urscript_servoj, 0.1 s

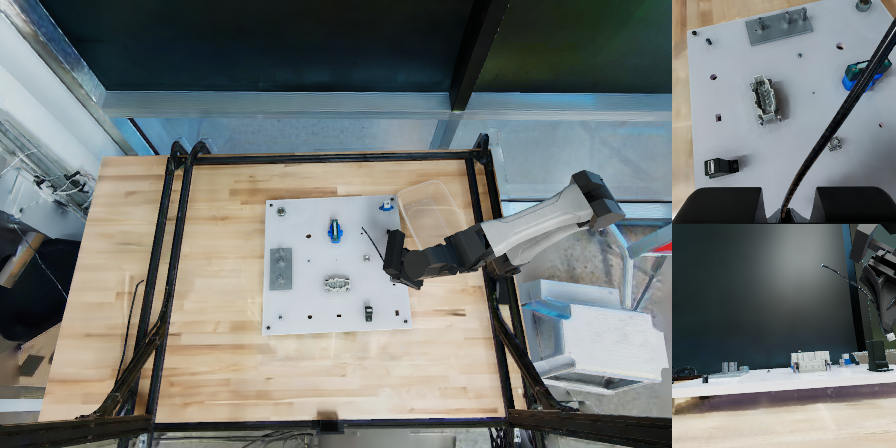R joints 16 69 44 -26 17 24, 292 50 102, 66 -11 -75, -23 -97 -5, 6. Camera 432 317 1076, 0 -40 -92, -100 2 -1
servoj([0.2790, 1.2095, 0.7733, -0.4565, 0.2959, 0.4215])
rq_move(235)

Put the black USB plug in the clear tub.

servoj([0.1785, 1.1571, 0.8357, -0.5562, 0.2374, 0.4957])
rq_move(255)
